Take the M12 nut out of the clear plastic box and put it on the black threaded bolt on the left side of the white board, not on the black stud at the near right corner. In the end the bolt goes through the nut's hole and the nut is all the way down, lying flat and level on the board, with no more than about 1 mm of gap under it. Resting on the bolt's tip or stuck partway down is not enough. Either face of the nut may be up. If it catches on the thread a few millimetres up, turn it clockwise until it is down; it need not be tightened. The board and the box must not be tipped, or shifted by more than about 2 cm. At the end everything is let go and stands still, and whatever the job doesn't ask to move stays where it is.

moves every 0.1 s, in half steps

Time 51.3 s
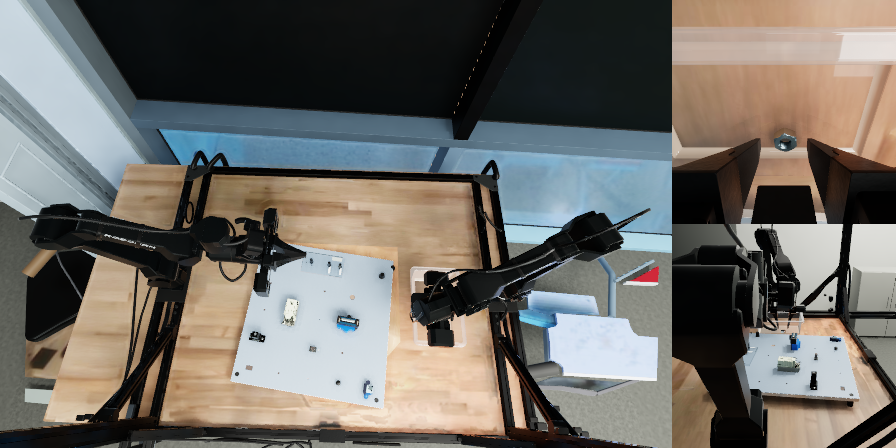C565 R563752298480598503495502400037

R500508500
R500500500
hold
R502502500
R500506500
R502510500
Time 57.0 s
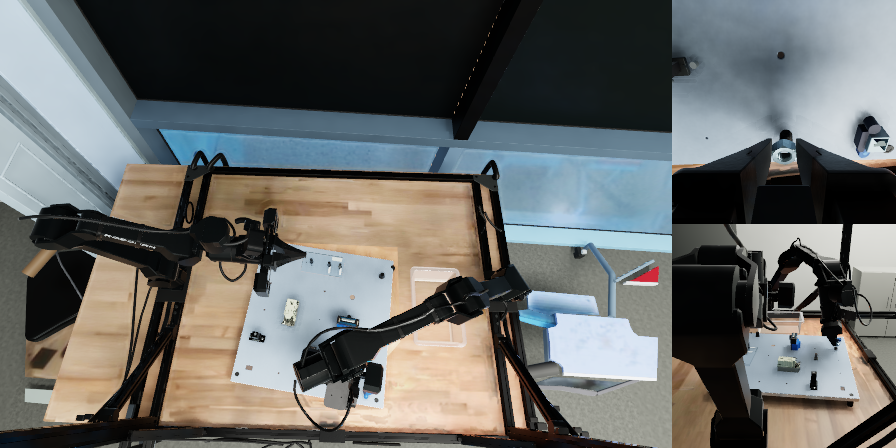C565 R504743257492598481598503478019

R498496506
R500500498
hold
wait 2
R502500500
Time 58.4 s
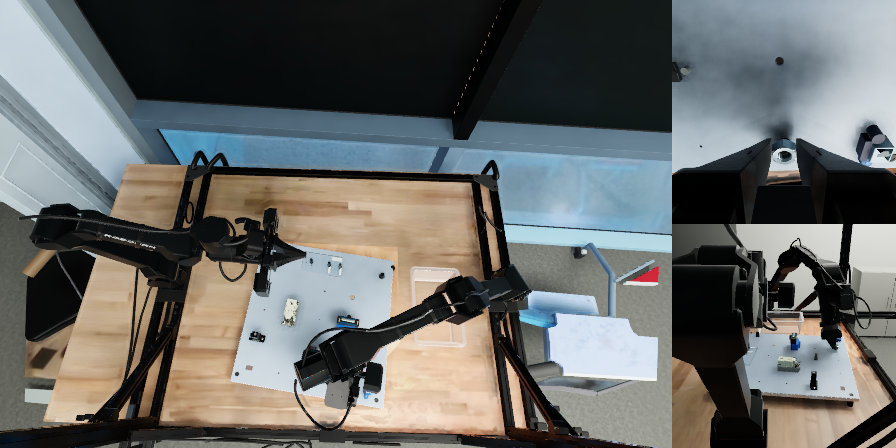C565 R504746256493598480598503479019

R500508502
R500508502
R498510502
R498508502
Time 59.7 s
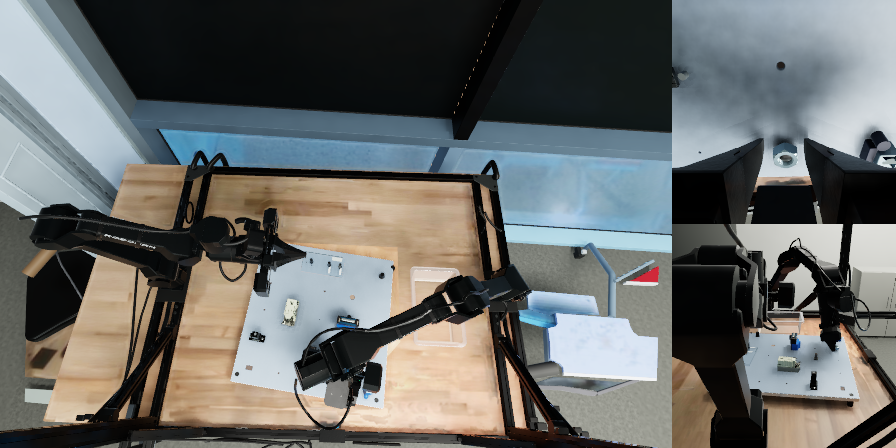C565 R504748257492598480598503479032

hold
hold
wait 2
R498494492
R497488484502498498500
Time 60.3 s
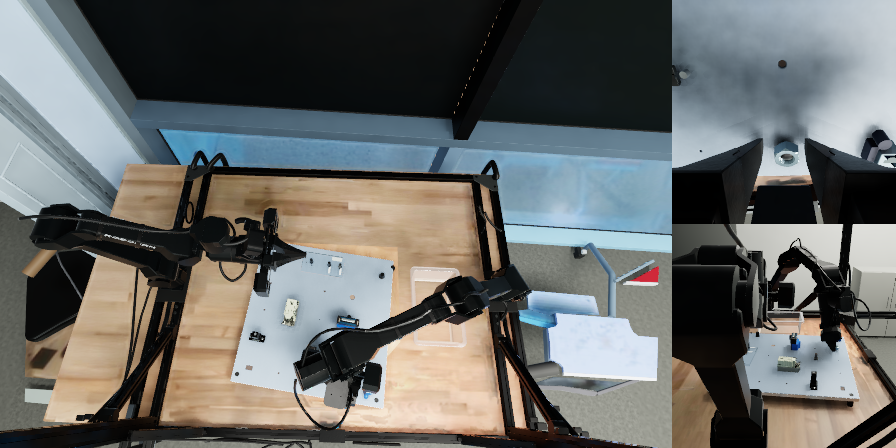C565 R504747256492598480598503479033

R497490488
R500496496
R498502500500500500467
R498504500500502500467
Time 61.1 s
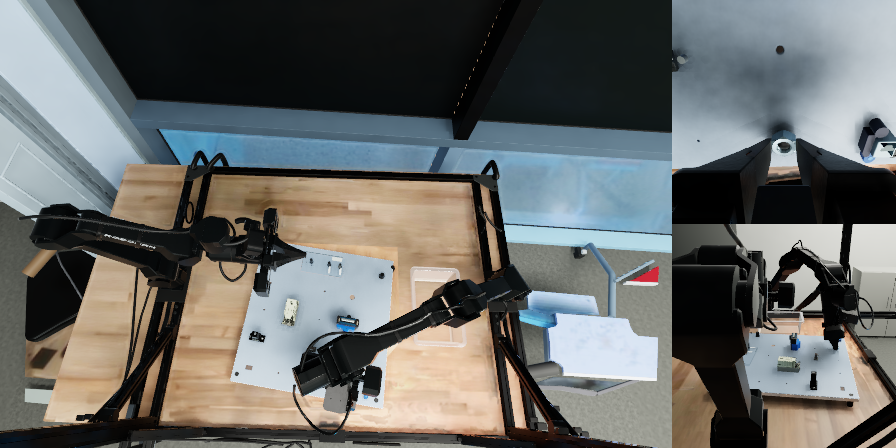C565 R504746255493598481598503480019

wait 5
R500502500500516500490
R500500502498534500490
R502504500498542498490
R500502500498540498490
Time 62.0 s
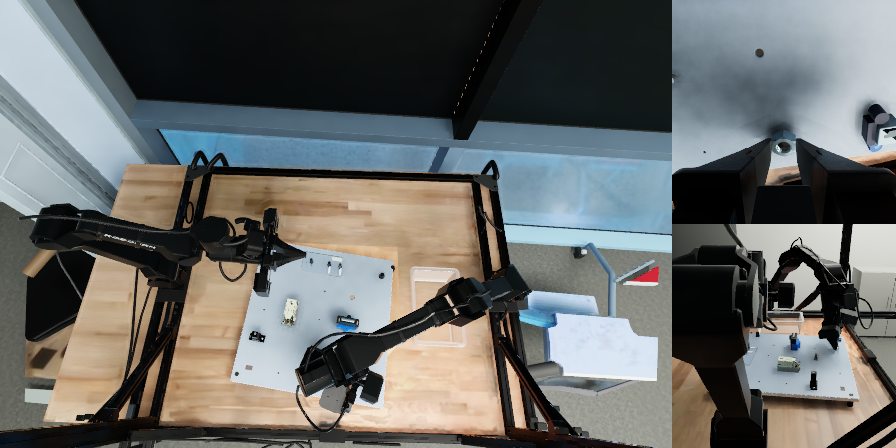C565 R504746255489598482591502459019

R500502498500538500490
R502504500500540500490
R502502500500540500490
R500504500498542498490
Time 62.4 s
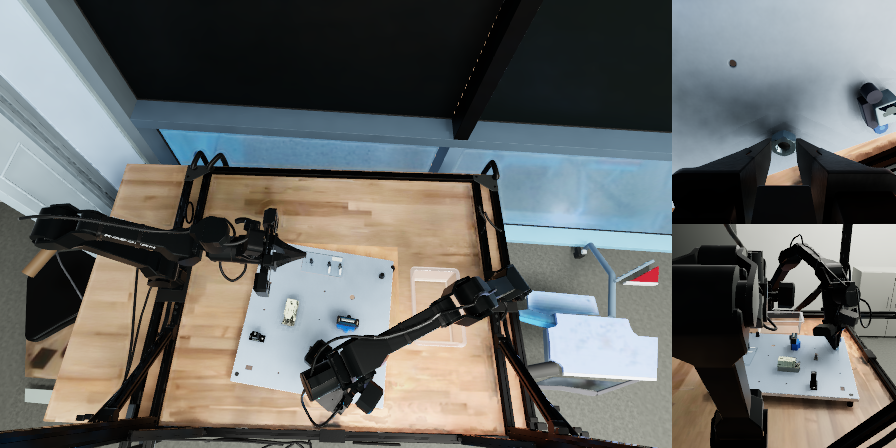C565 R504746255484598486577503436019

R500504500498540498490
R500502500498540498490
R500502500498540498490
R500502498500540500490
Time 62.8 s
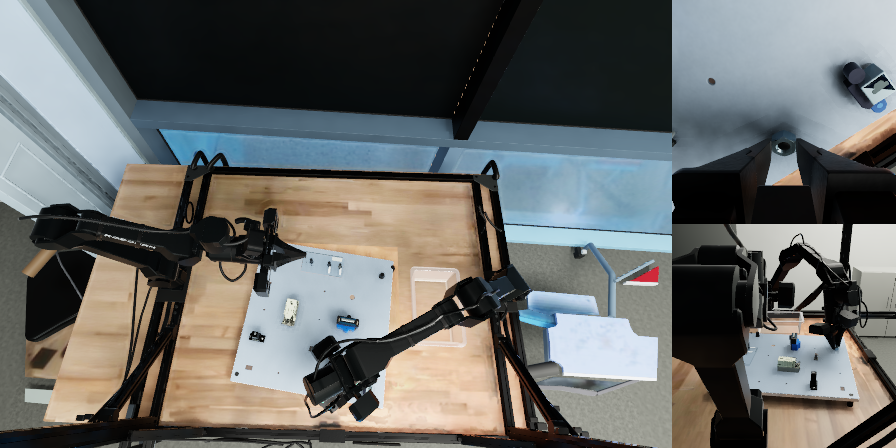C565 R504747255482598490556502417019

R500502500500540500490
R500502500498540500490
R500502500498540500490
R500502498498540498490
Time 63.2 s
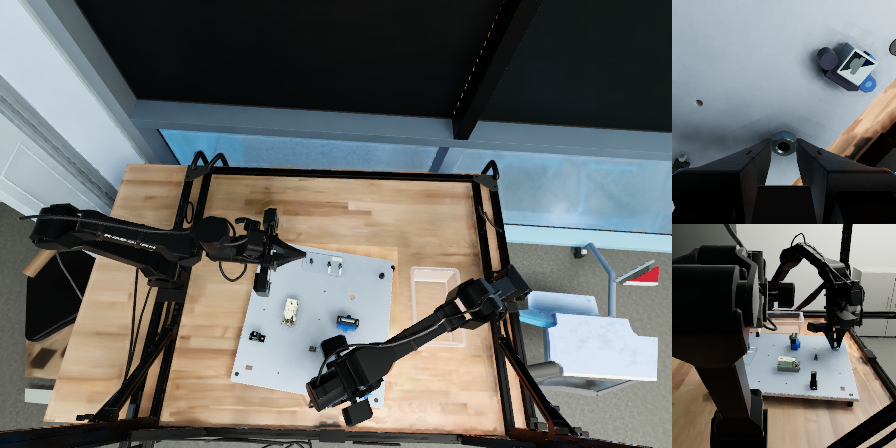C565 R504747255480598496530502405019

R500502500498540498490
R500500500498540500490
R500502500500540500490
R498502500498542500490
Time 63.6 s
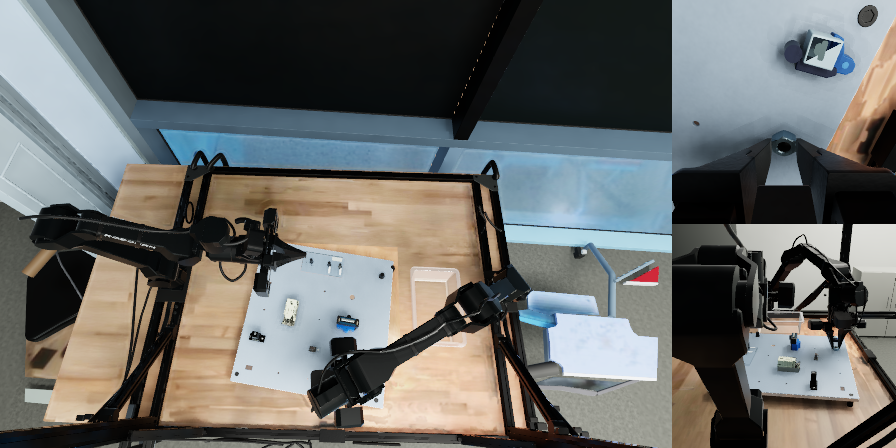C565 R504747255479598501503502400019

R500504498498540498490
R500502498498540498490
R500500498500540500490
R500502498500540500490
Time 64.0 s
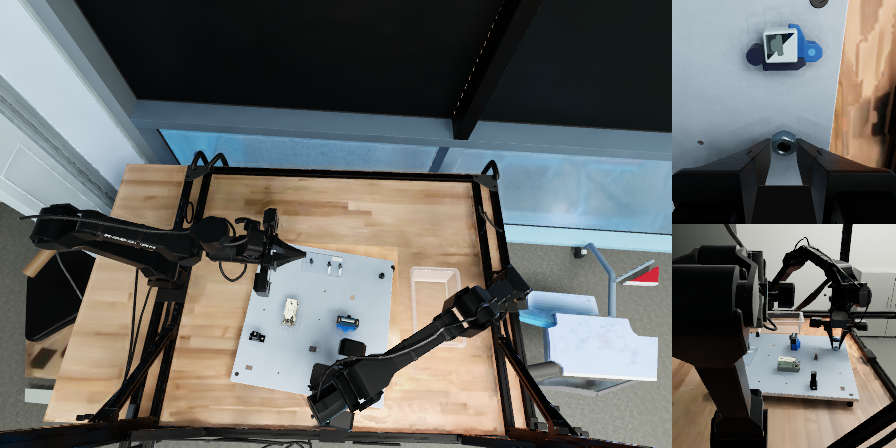C565 R504747255481598507475502403019

R500502500498540500490
R500502498498540498490
R498504498498524498490
R498504500500508500490
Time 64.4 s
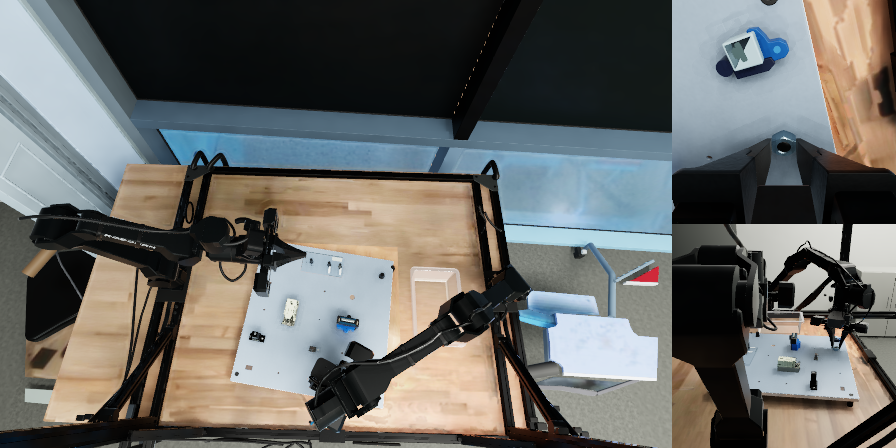C565 R504747255483598511454502411019

hold
hold
R500500500
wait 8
R498500500500500500515
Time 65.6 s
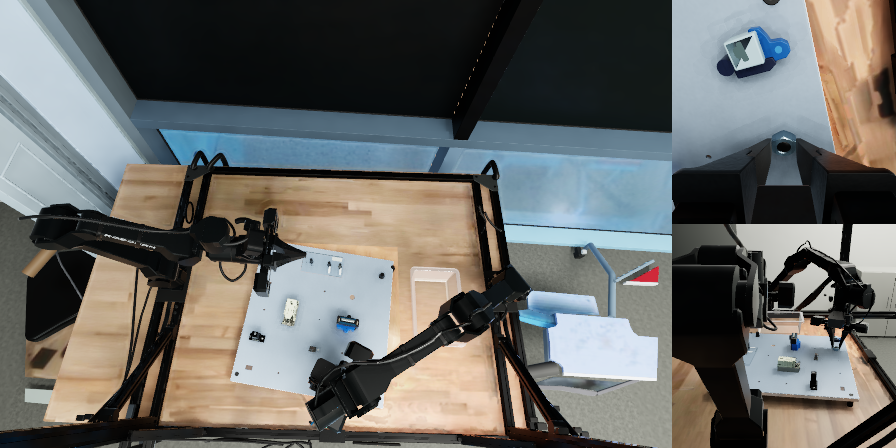C565 R504747255483598511455502411019

R498500500500500500515
R500500500500500500512
hold
hold
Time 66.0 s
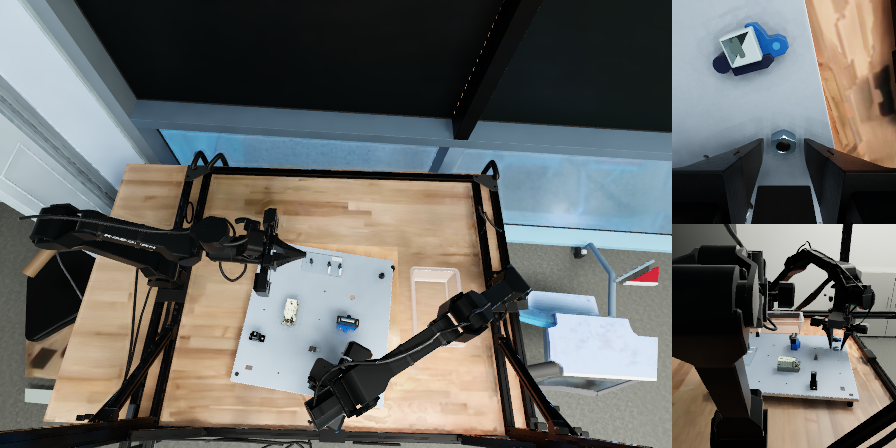C565 R504747255483598511455502411032

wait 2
R508488502500500500508
R512472503500500500508
R520458503500500500505
R526452503
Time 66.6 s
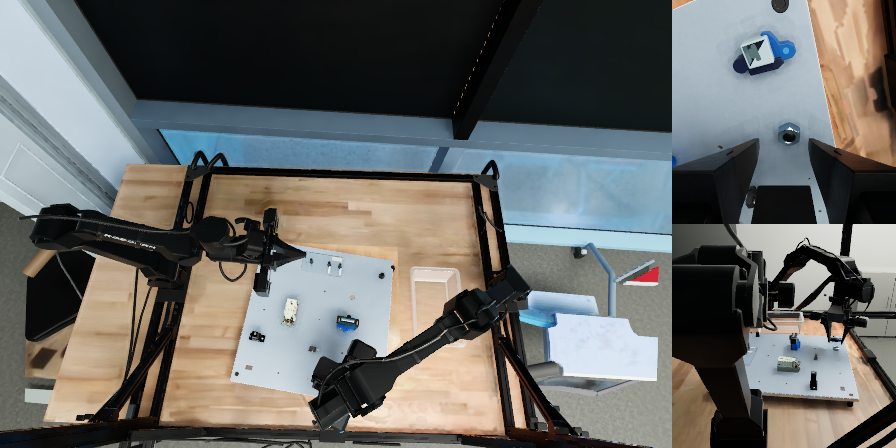C565 R507741256483598511455502411039

R545450512
R559450521
R553454526
R541458524
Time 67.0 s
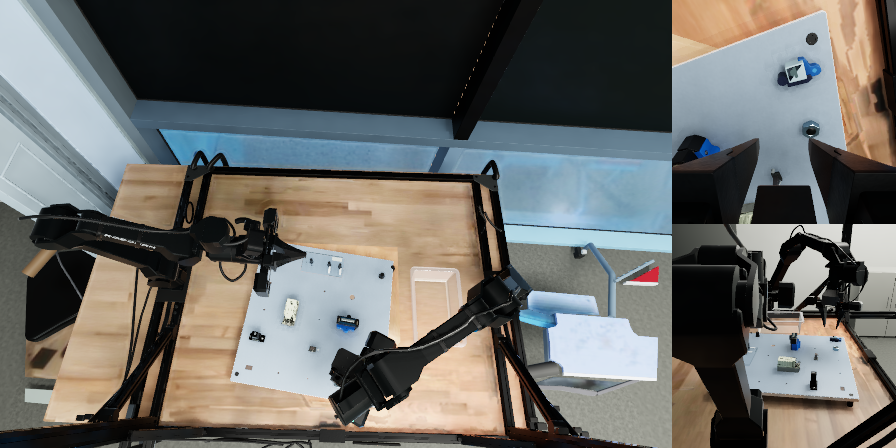C565 R516731259482598510455501411039

R527474517
R518484509
R510494506
R504498502
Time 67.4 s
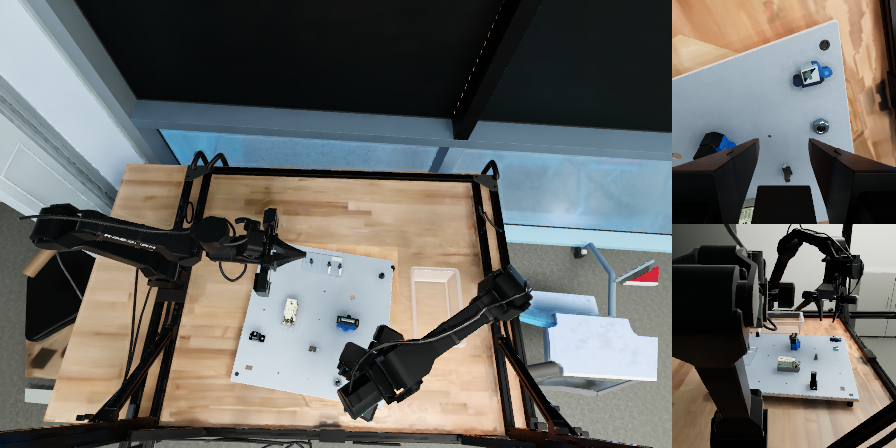C565 R519728261482598511455502411039

hold
hold
hold
hold
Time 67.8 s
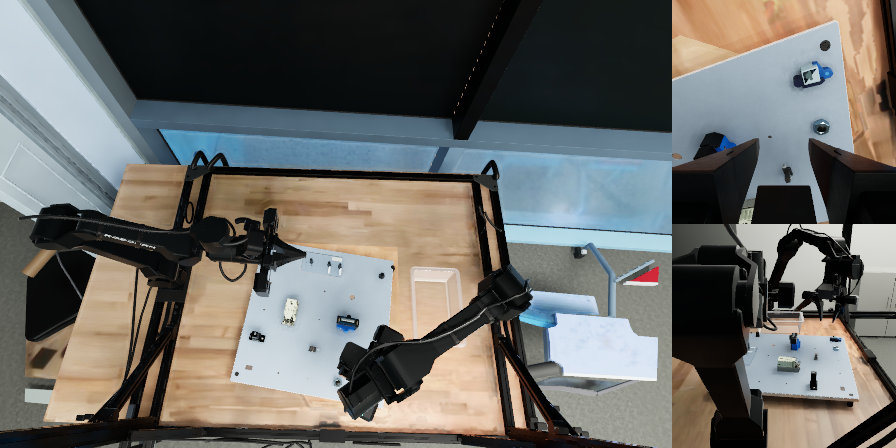C565 R519728261482598511455502411039

hold
hold
hold
hold
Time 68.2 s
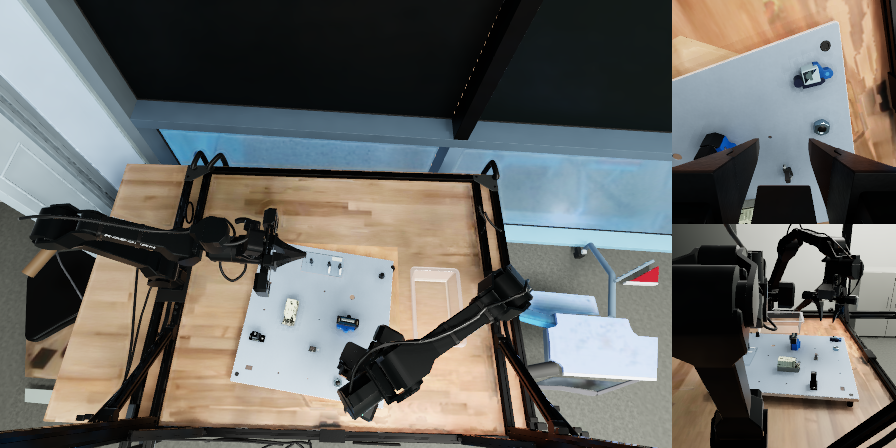C565 R520728261483598511455502411039

hold
hold
hold
hold
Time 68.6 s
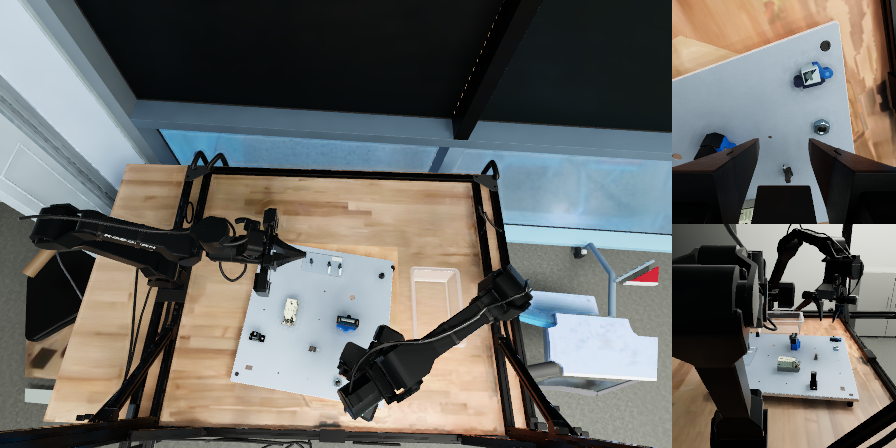C565 R520728261483598511455502411039

done
